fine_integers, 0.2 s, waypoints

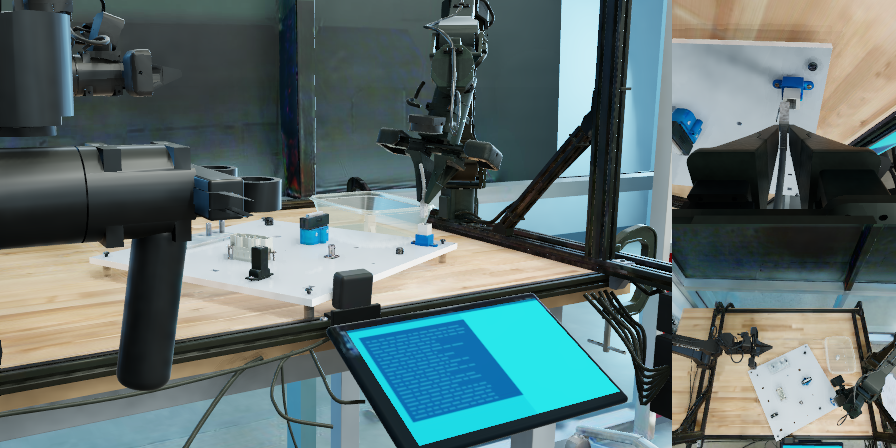R 224 198 105, 36 8 -93, -43 90 -9, 8. Camera 909 1125 266, -49 -85 -18, -87 50 1
22424,19841,10475,-6411,26871,-48,778

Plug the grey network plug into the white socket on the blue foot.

22442,19936,10531,-6396,26875,-29,0
